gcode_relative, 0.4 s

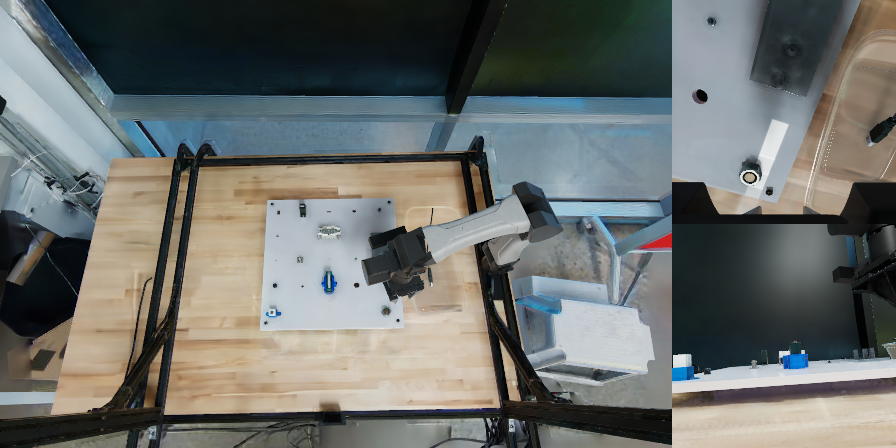R 276 110 102, 0 -1 -100, -95 -31 0, 36. Camera 439 317 1078, 0 -39 -92, -100 2 -1

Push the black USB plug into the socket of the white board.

G91 G1 X-48.5 Y-34.4 Z-1.8 A-0.1 B0.5 C-4.3 S35.7
